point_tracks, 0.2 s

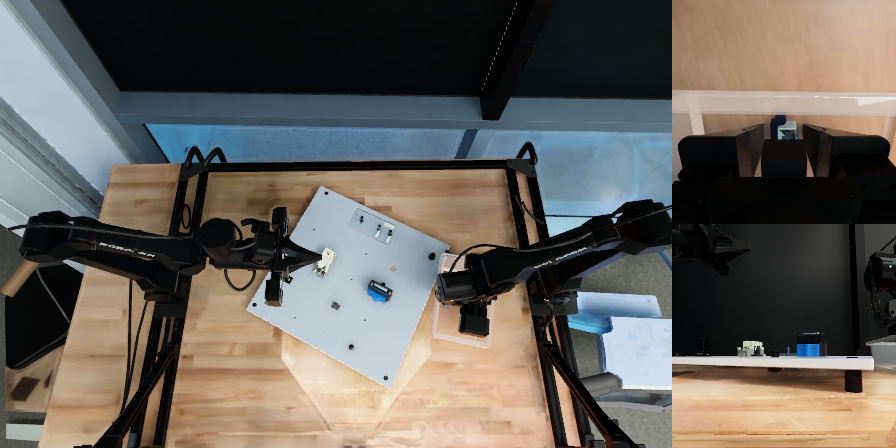R 321 188 1052, 3 41 91, -20 89 -40, 31. Camera 1054, -2 -43 -90
0: (483.2, 288.1, 0.943)
1: (470.0, 291.9, 1.062)
2: (468.3, 312.4, 1.042)

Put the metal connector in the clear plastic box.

0: (483.7, 287.2, 0.936)
1: (470.3, 291.2, 1.056)
2: (468.6, 311.5, 1.035)
